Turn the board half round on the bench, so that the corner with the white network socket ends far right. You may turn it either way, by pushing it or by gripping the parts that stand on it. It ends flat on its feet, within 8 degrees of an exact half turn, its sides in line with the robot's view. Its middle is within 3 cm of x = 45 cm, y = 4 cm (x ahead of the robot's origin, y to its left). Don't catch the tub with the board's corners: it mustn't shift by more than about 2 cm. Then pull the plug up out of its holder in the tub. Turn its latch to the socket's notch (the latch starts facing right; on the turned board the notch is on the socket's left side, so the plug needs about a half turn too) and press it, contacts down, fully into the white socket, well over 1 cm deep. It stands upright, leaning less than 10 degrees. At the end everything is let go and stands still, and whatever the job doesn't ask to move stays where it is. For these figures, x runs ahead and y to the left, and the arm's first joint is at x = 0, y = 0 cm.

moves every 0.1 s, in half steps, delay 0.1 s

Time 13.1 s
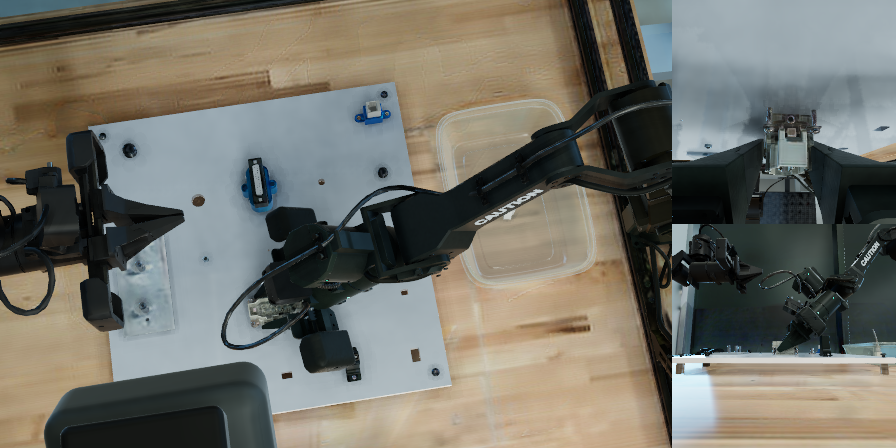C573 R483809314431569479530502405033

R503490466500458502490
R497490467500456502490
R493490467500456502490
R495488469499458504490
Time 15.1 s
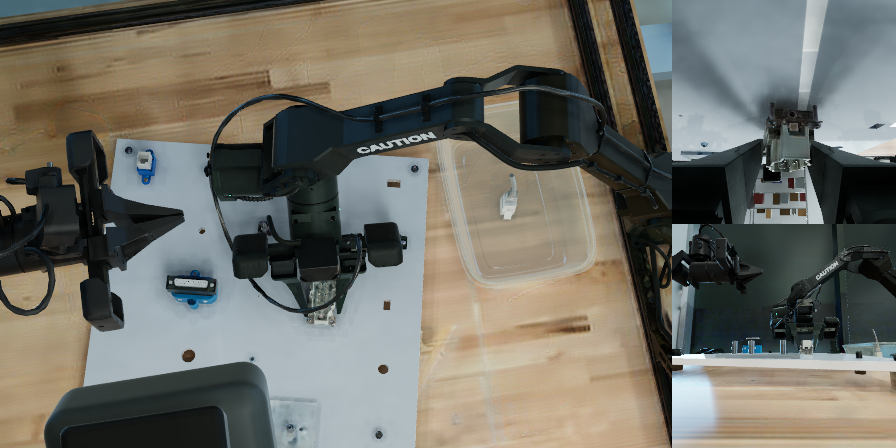C573 R502808314509570429599500513033

R556500516498460502490
R533504509500476502490
R510504499500492502490
R498502498498500500522
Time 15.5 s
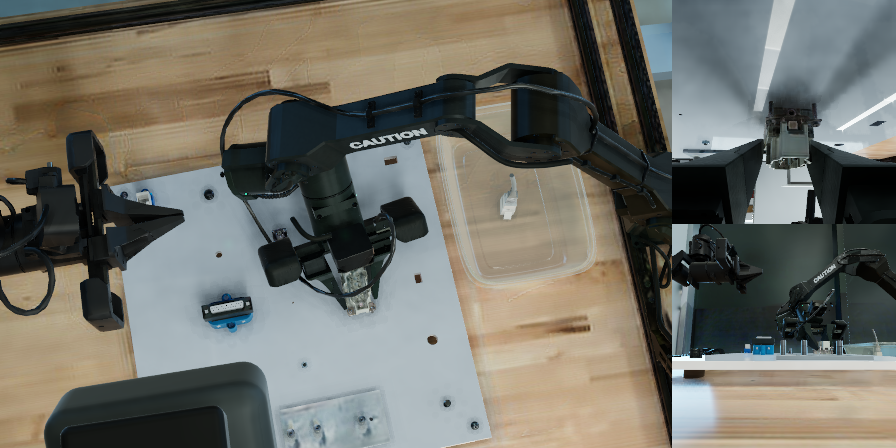C573 R511808317524569432594501534033

R498502498498500500522
R498500498500500502520
hold
hold
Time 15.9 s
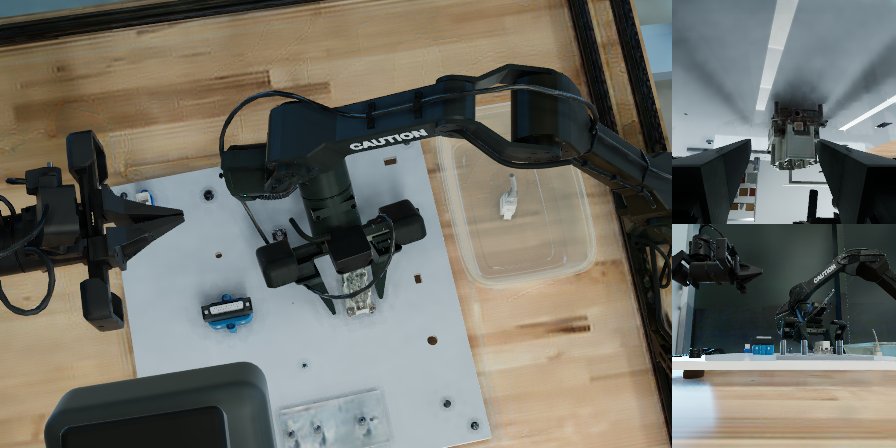C573 R511808316523568431594502534053

hold
hold
R501478504507512493500
R501456508516524486500
R506444513520532485500
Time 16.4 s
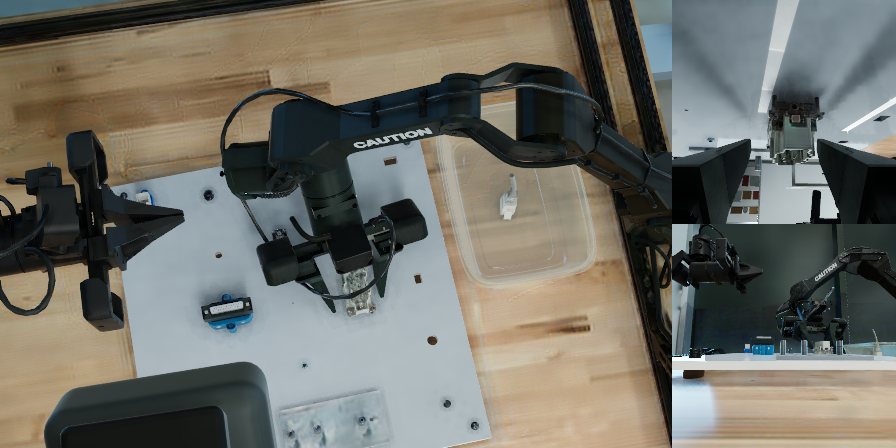C573 R511804317521571433596497526054

R514446516523534483500
R510468512514520490500
R503490505505506497500
hold
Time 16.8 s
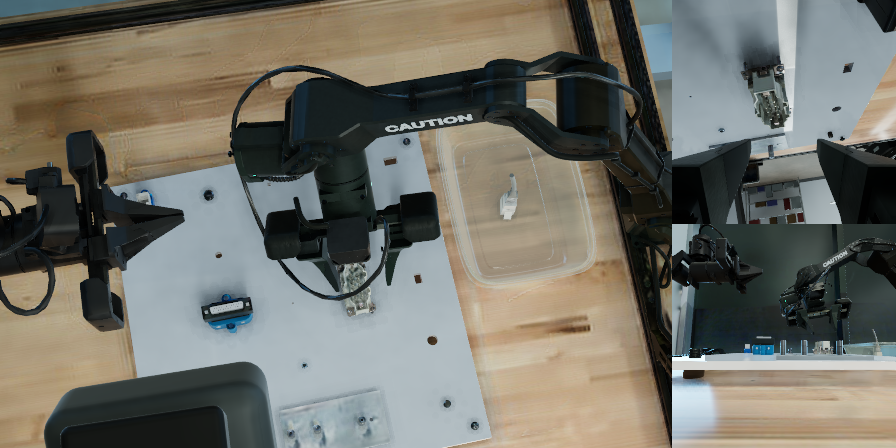C573 R512797319516576438599487510054

hold
hold
R507498507507512493500
R514496514516526488500
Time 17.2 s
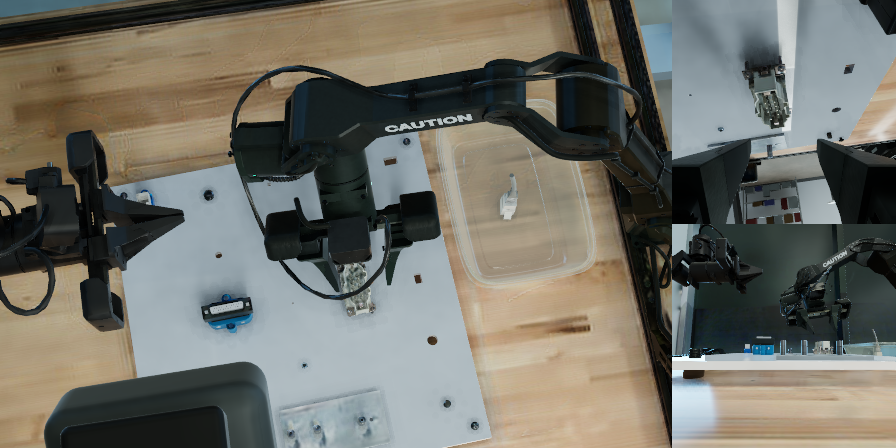C573 R512797319516577438599487510054

R517494519520532485500
R517492519520532485500
R515492518520532485496
R517494519522532485500
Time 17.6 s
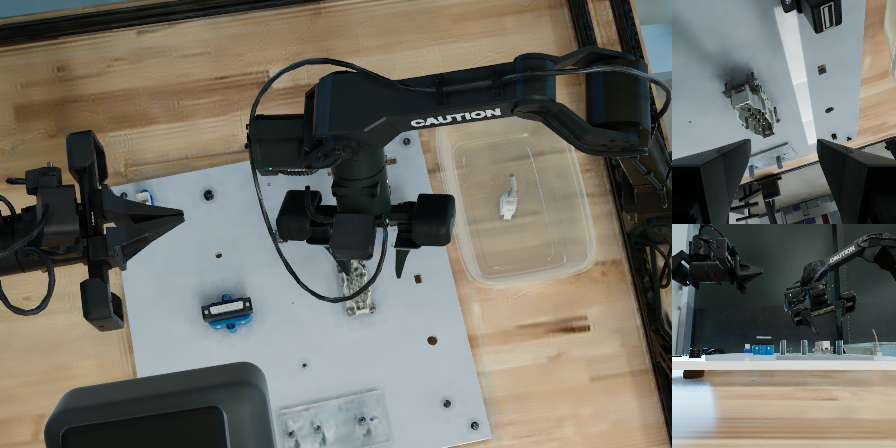C573 R516796323512583445597477487053

R517494519523532483495
R519492519520532485500
R519492519520532485500
R519492519520532485500
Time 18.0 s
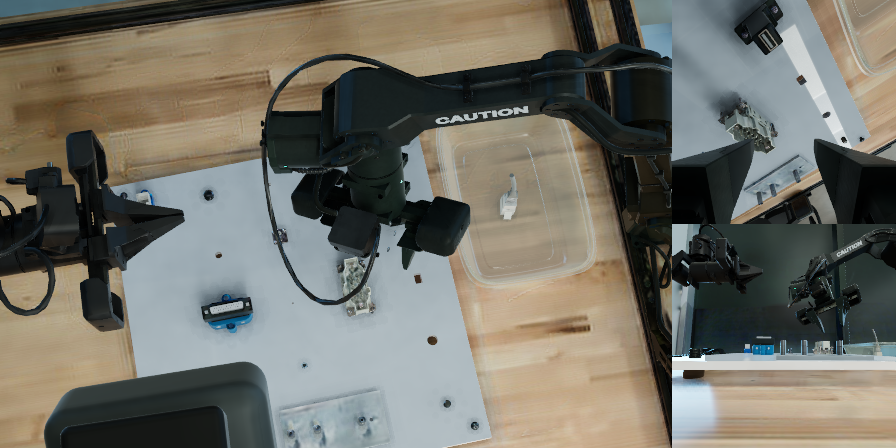C573 R519794326510589456588472463049

R517492519520532485500
R517492519520530485500
R519492519521530483500
R517492521522532485500
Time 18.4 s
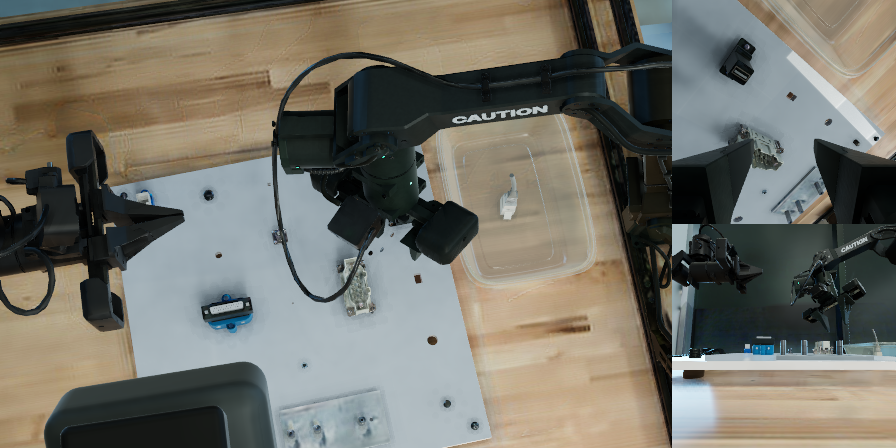C573 R523793331512594468572470438049

R519494521522532485495
R523494522520532485495
R531498525521532483500
R536502528520532485500
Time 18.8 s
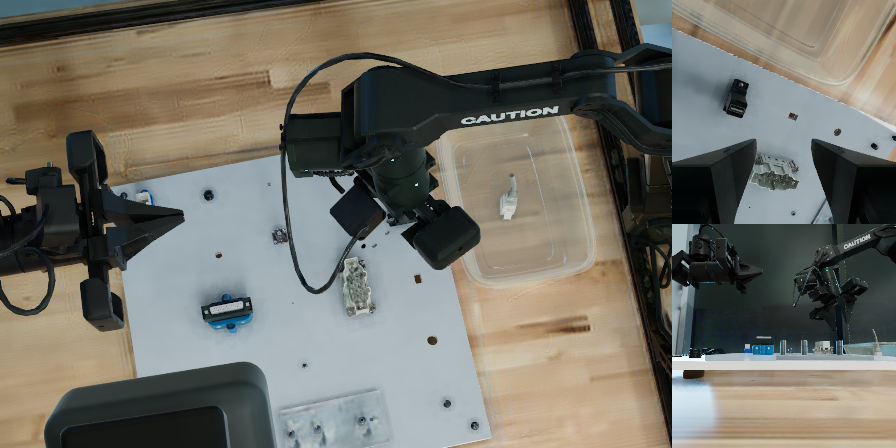C573 R527792334516596478556473422045

R538504530522532485500
R540504528520532485500
R540502528521532483500
R538504528521532483500
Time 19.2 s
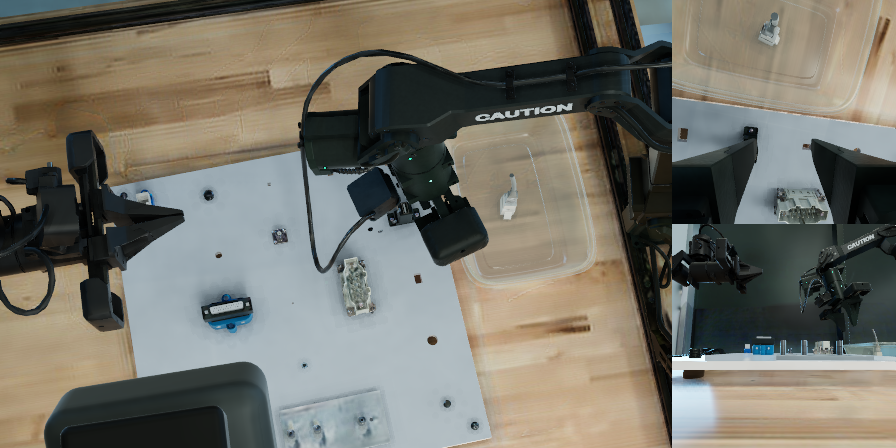C573 R534792340523597488535480408045

R524502518514518490500
R522502517511516494500
R522500517513516494500
R524502518514520490500
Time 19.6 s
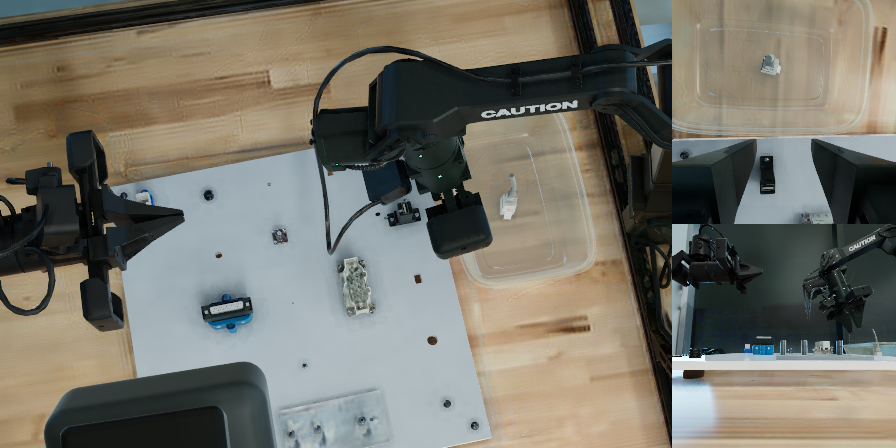C573 R540793344528596493519488403045

R513500510509512493500
R513500508507508495500
R513502510507508495500
R513502510507510495500
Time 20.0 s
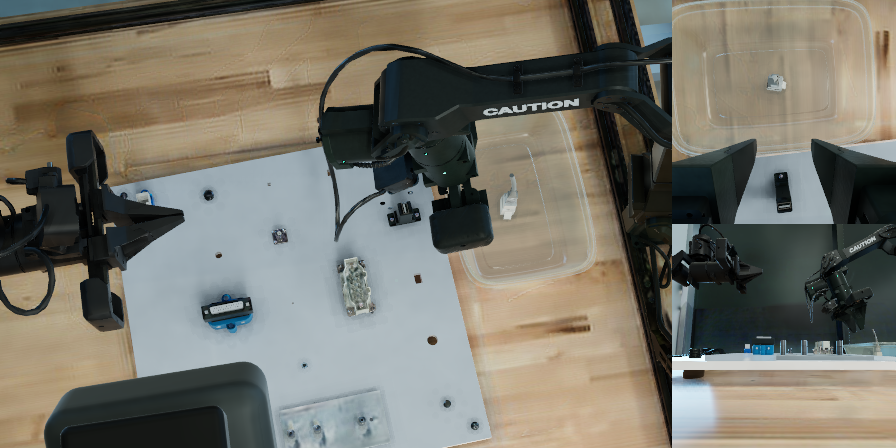C573 R543793346532595497510493401045

R511500508505510497500
R511500508505508497500
R509500507507508497500
R509500507507508497500
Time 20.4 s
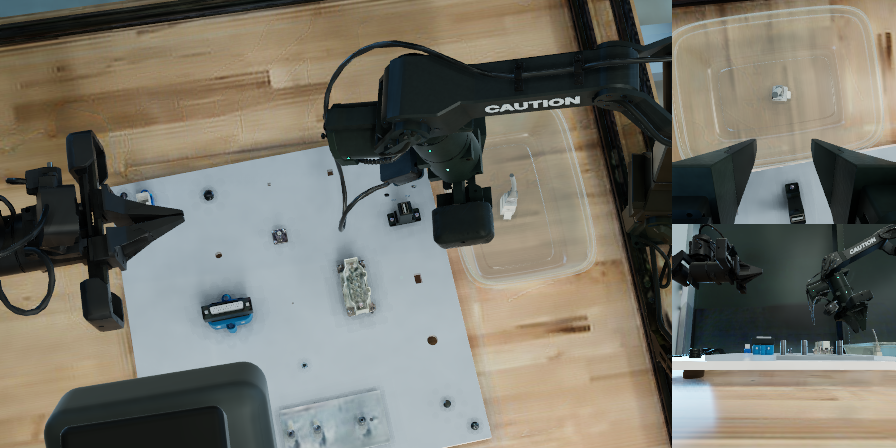C573 R545793348535594498503497400045

R507500505504504499500
R504500503
hold
hold
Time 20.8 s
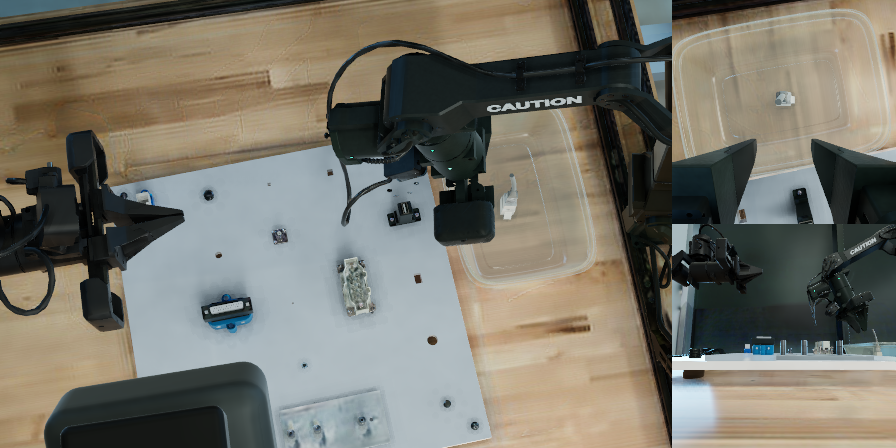C573 R546793349536593500500500400045

hold
R516514500499500490491
R532528501499500480491
R542538500500502474489
R540536502500500476494
R532534501501500482493
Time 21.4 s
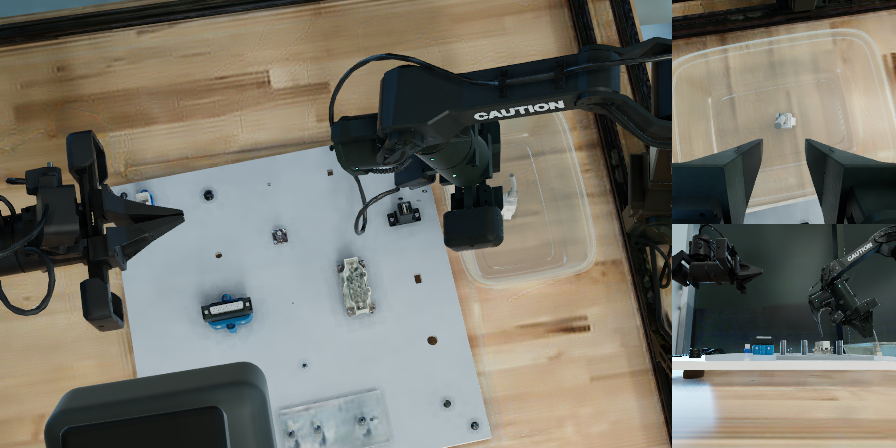C573 R552799349548588499500499400033

R526530500500500488500
R518526501499500492494
R516526500
R508516499500500498474
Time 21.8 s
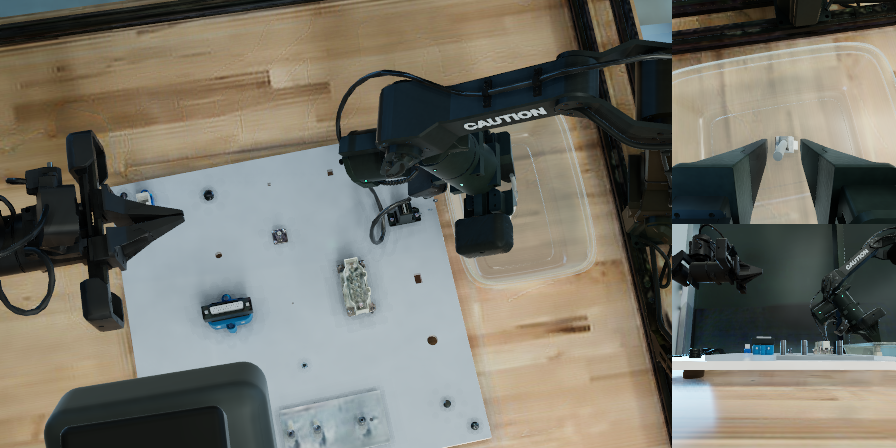C573 R557804349555584499500499400026

R504506501500500498475
R500500500500500500487
R500498500500500500493
R500500500500500500493
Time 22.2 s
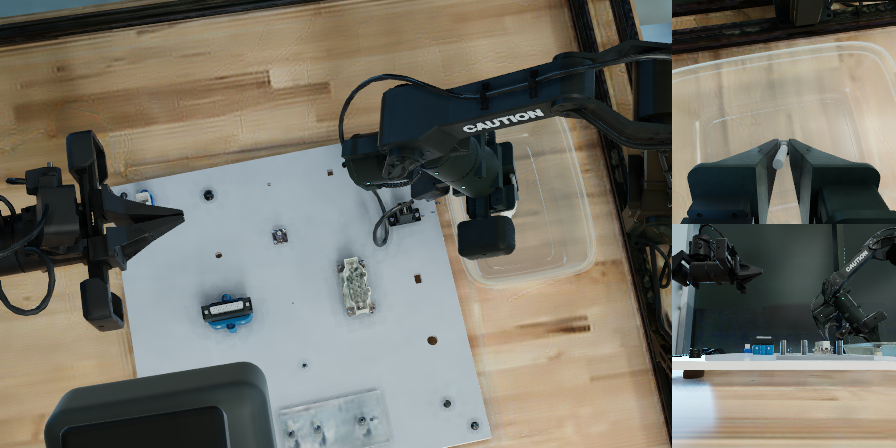C573 R558806349555583499500499400008

R500500500500500500493
R500496500
R500490500
R500482500
R500478500
R500468500501500506493
R498460500500500512493
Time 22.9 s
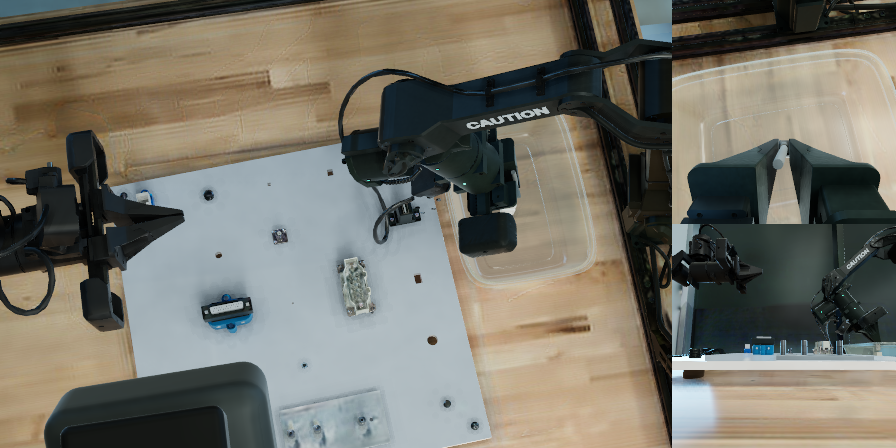C573 R558802349555584499500499400008

R496456499500502524493
R492458497499500532493
R496476499501500520493
R500492500499500506493
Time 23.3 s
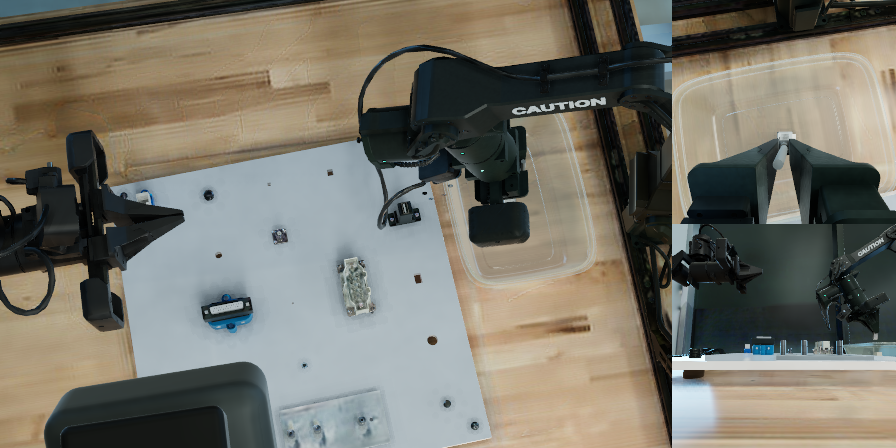C573 R557794349541591500500500400008

hold
hold
hold
hold
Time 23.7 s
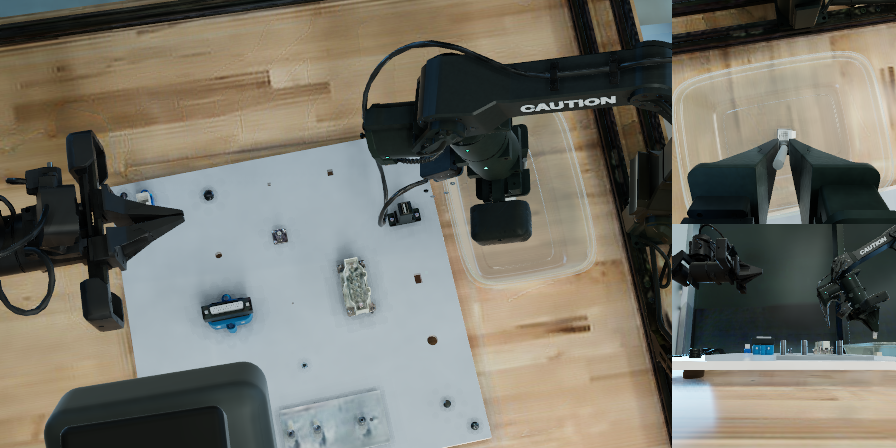C573 R557794349540592500500499400008

R494498497501516504493
R489494494502532510493
R483492493502540512493
R481492493502540512493
R477490492502540512493
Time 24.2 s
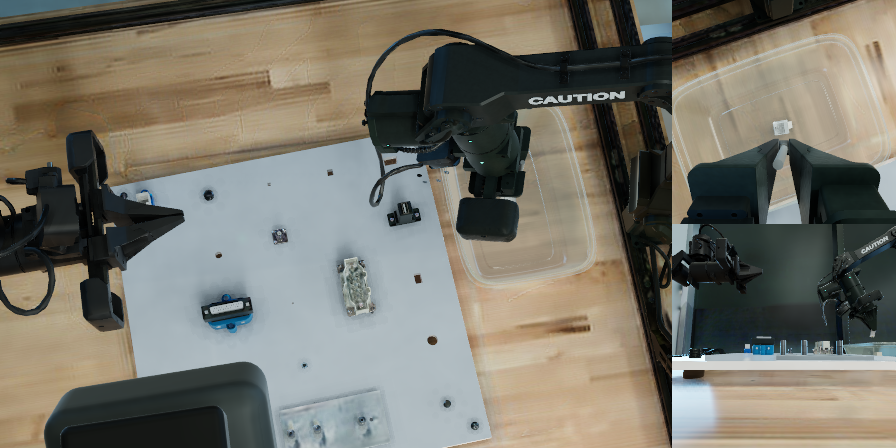C573 R554792348534594493480500402008

R473490492504540511493
R469490493504540511493
R465490493504540511493
R461488492503540507493
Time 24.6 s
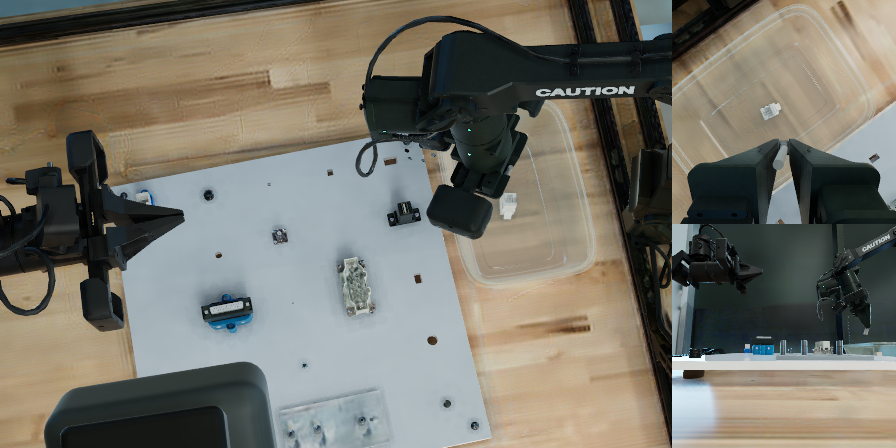C573 R549791346524596488454500411008

R456488493500540500493
R450488495497540495493
R446488494493540495493
R442488495493540495493
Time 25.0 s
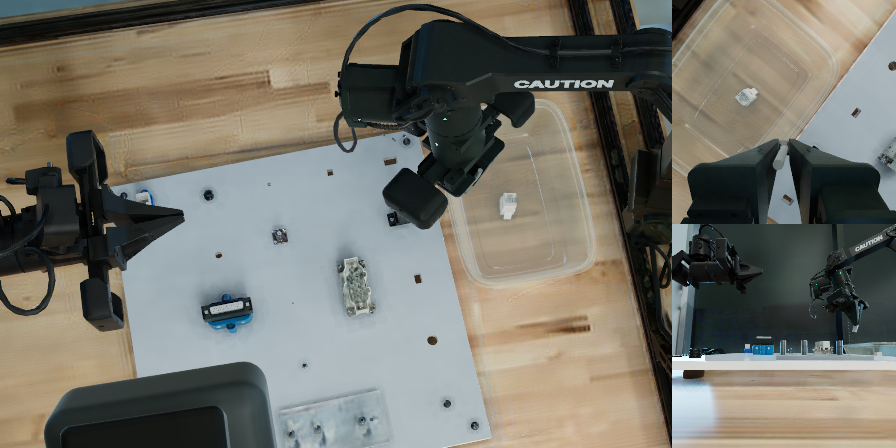C573 R540788345519596481432500427008

R440488497493542495493
R436488496493542495493
R432490496491540495493
R428490497490540497493
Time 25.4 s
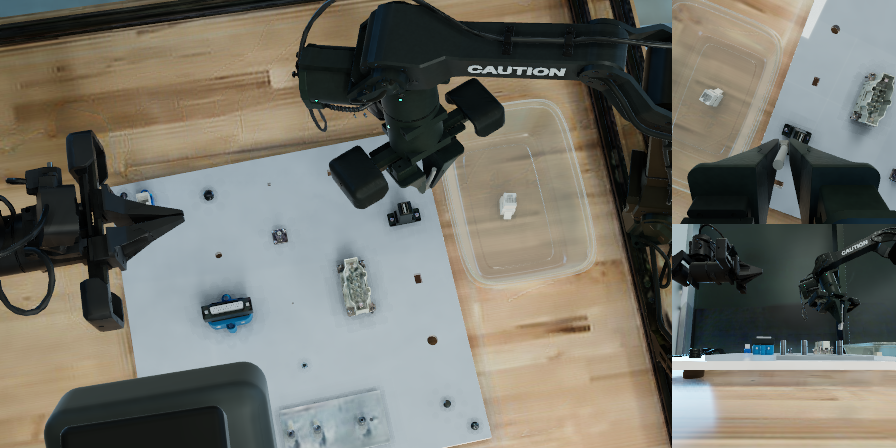C573 R528786344516594471414499449008

R428490497490540497493
R425492499490540497493
R425494499490540497493
R454496499494524499493
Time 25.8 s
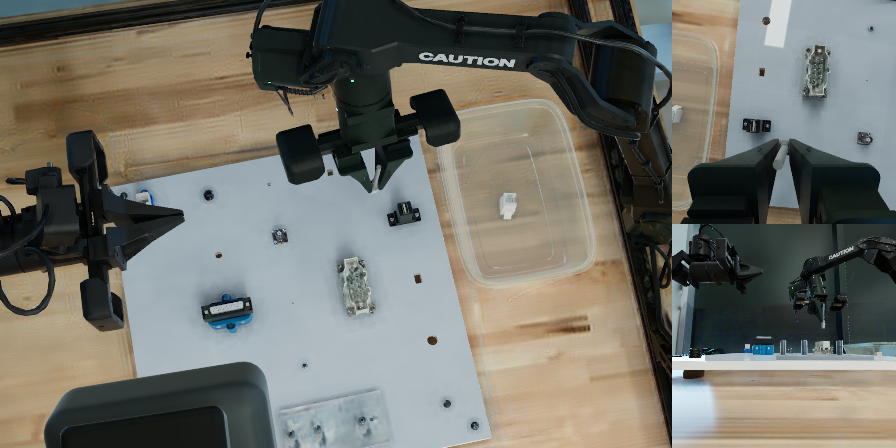C573 R511785344508591460402499478008

R454496499494524499493
R439498499492530499493
R452496499494524501493
R451498501494526501493
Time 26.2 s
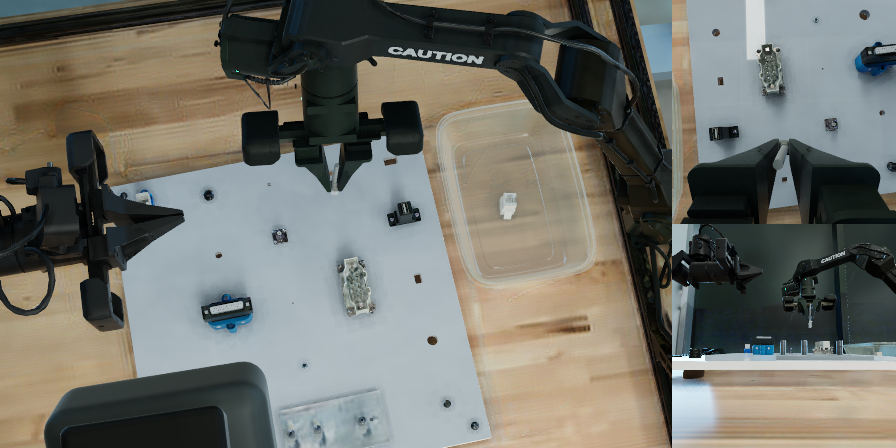C573 R503784343502590456400500494008

R437498501492532501493
R451498501494524499493
R451500501494524501493
R439502503491532503493
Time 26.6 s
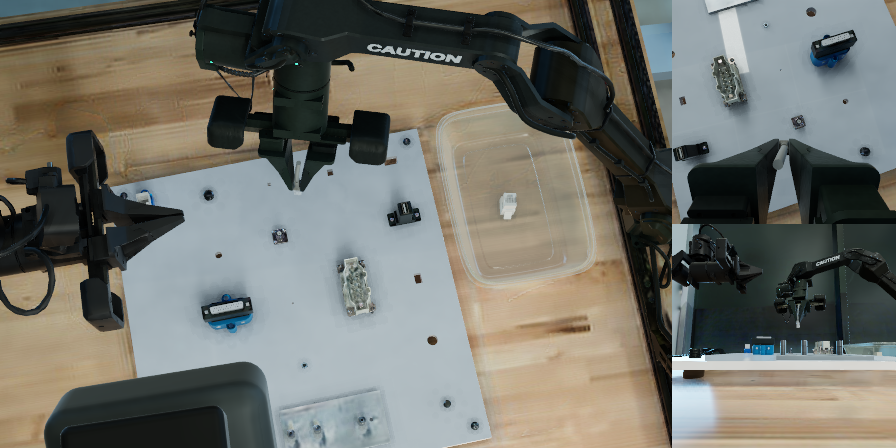C573 R493784343494588453401499511008

R427500503490540502493
R427500503490540502493
R429502502489540504493
R433504502487540504493
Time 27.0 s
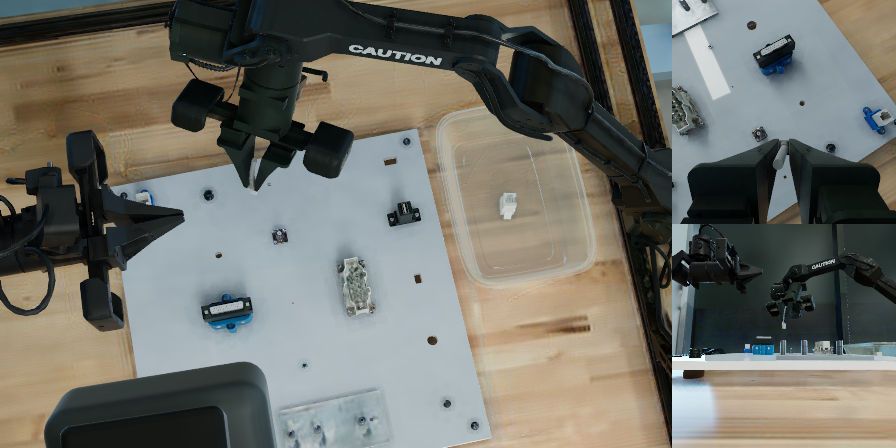C573 R479785344480585451407499536008

R435506502489540504493
R437506505491540505493
R441508505491540503493
R445508506492540501493
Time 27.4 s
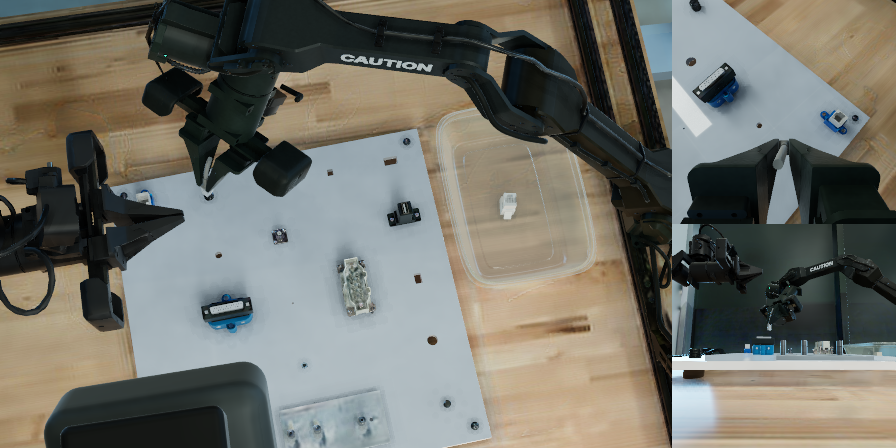C573 R466786344463580453421499561008

R449508504492542501493
R451508505492542501493
R455510505492540501493
R463506507492536501493
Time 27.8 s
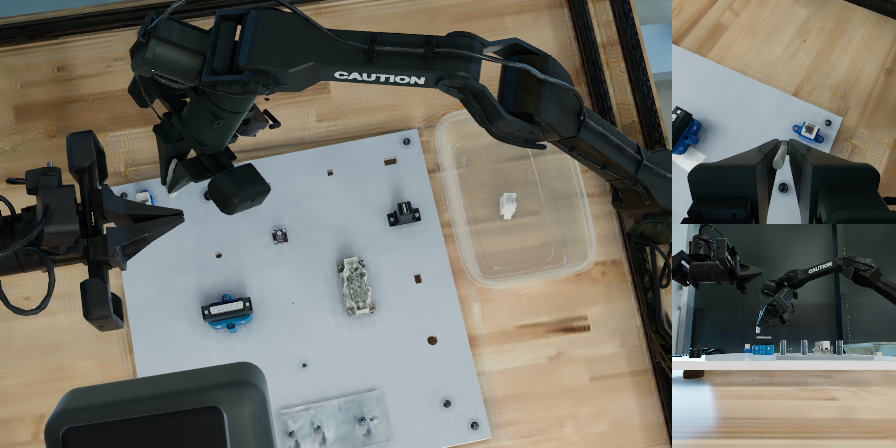C573 R456788345451578461441503581008

R477508503494524499493
R481506503494522499493
R481506503496524499493
R483508506494524499493
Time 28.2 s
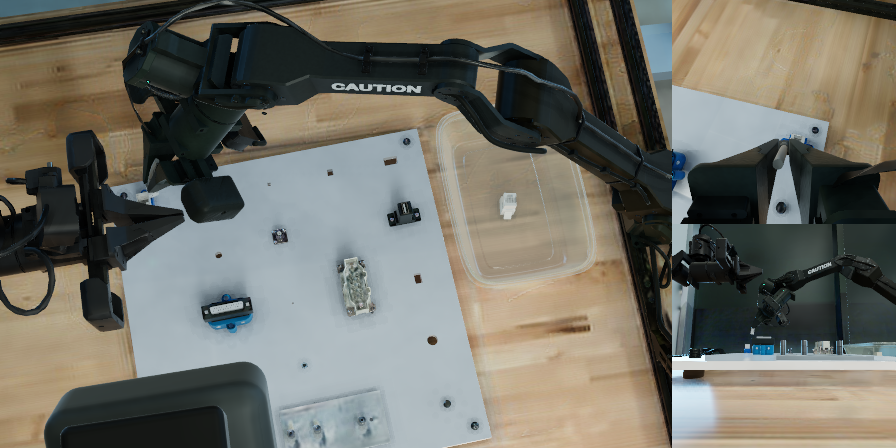C573 R451789346444576468457506590008

R488506502496516499493
R490502502496514499493
R488502502496518499493
R488504502496520501493
